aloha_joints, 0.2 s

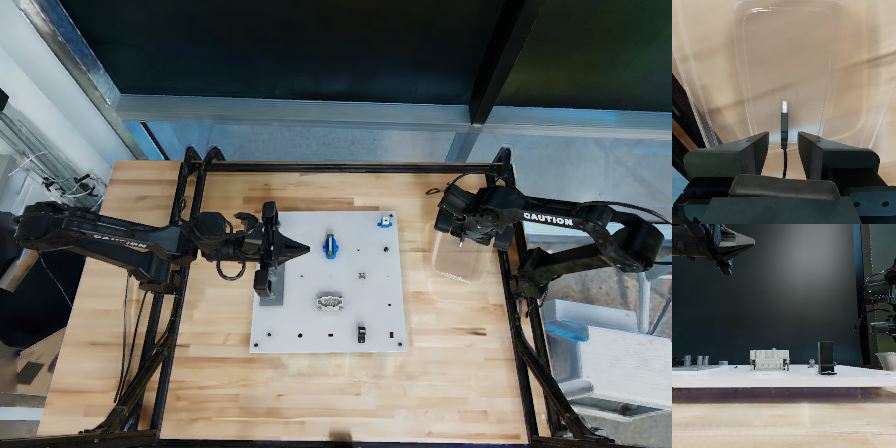R joints -36 72 35 -49 12 73, 131 -138 57, -8 -19 -98, 94 -33 -1, 27. Camera 476 293 1050, 0 -42 -91, -100 0 0
[-0.635, 1.253, 0.619, -0.857, 0.201, 1.271, 0.34]

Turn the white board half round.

[-0.513, 1.214, 0.758, -1.041, 0.193, 1.429, 0.36]
